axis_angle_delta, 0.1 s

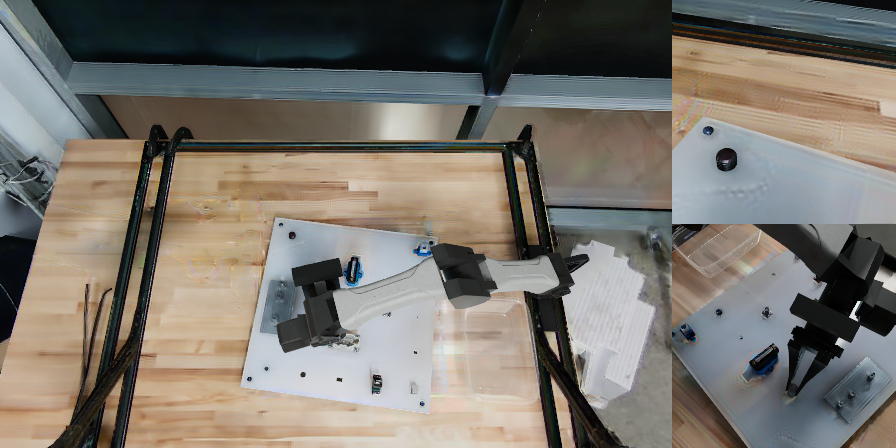R 498 -22 54, 19 -92 -34, -97 -22 6, 13. Camera 460 315 1040, 0 -41 -91, -100 -1 0

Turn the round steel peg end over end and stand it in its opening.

position: -0.2 -0.1 -0.7; rotation: 0.22 -0.82 -0.53 3.9; gripper: 0.0
